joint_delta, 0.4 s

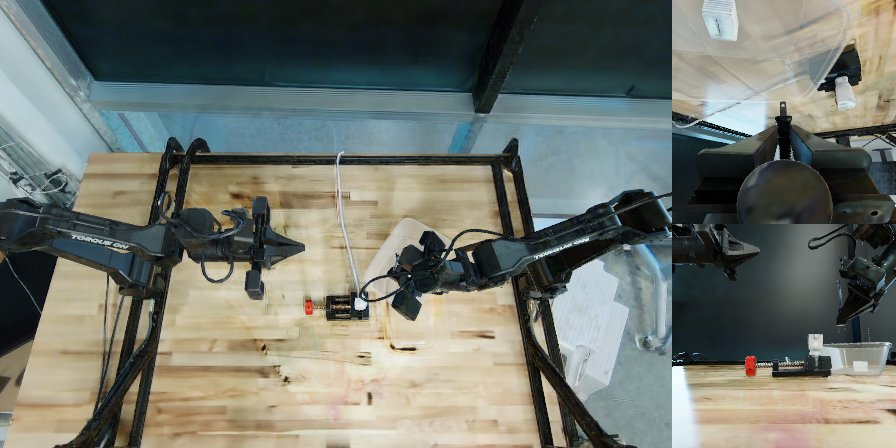R joints 12 78 43 -18 24 30, 345 1 120, 63 -29 -72, 44 90 2, 13. Camera 480 312 1023, -1 -43 -90, -100 0 1

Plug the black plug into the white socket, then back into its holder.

R506477465431595665487
